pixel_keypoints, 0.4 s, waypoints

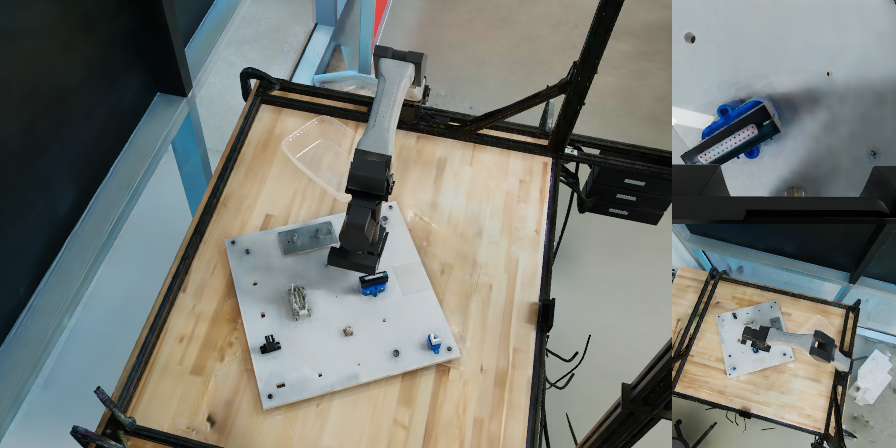R 60 58 1427, -4 71 70, -96 -22 16, 34. Camera 1237, 0 -58 -81

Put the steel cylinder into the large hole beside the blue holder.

R535437467546510468516500469
